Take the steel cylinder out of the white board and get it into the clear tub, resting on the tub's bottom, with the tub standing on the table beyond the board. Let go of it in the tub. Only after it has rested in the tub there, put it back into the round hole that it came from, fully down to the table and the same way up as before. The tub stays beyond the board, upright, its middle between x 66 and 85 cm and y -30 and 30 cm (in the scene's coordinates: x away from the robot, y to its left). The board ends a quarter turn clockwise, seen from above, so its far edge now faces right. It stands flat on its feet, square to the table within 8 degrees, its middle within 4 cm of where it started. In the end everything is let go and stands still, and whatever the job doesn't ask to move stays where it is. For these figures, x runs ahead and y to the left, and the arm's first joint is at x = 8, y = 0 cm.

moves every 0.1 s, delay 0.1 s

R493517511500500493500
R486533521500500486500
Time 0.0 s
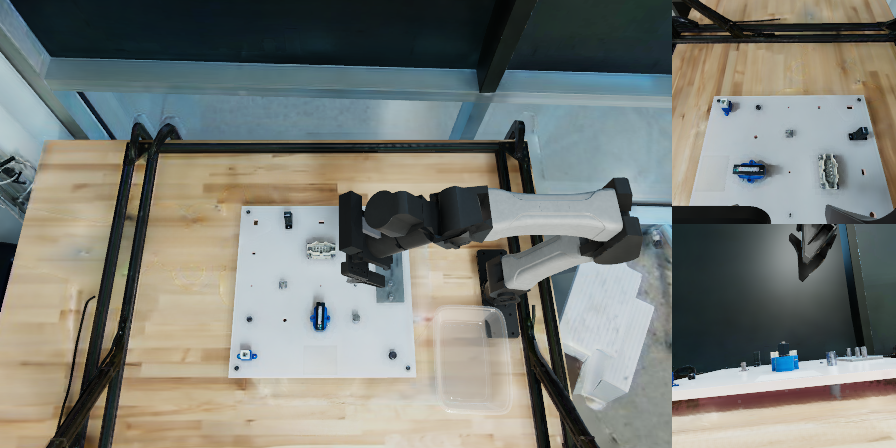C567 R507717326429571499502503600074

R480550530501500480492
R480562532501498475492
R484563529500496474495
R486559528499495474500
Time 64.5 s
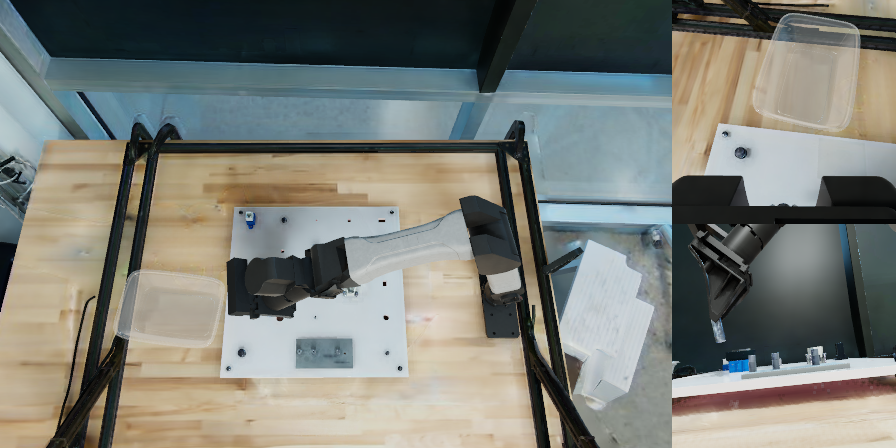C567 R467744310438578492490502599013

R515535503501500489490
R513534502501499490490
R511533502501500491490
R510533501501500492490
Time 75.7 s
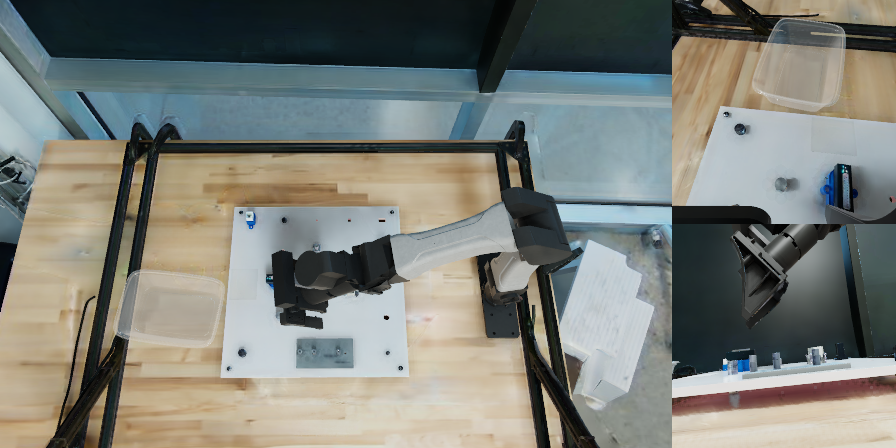C567 R479744312427568491490502599074

R501503501
R501504501
R501504501
R501504501
R501504501
R501504501
R501504501
R501504501
R501503500
R501503500
R501504500
R502504500
R502504500
R502503500
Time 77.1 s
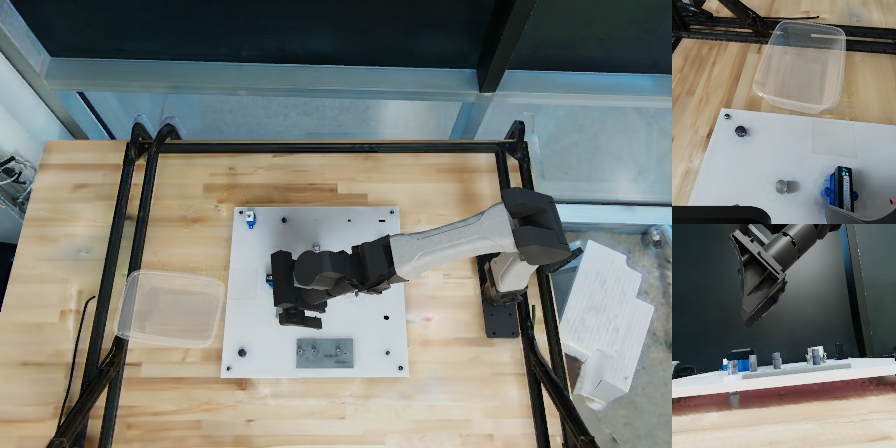C567 R478744312427568491490502599074

R502502501
R502502501
R502502500
R502502500
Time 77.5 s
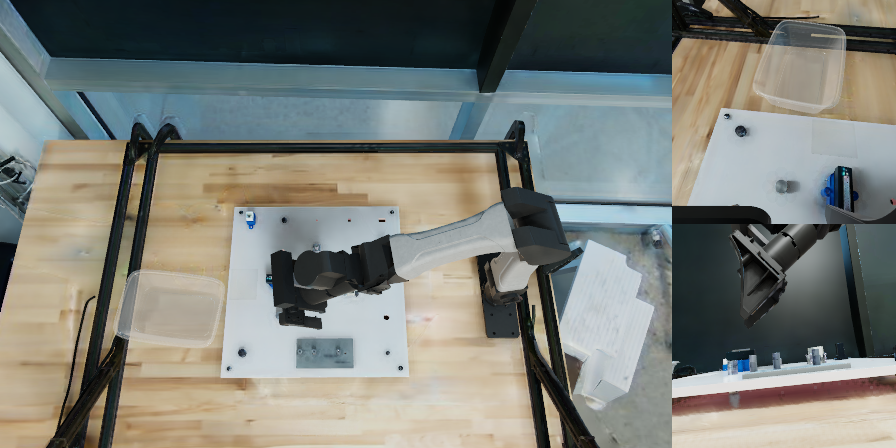C567 R478744312427568491490502599074

done
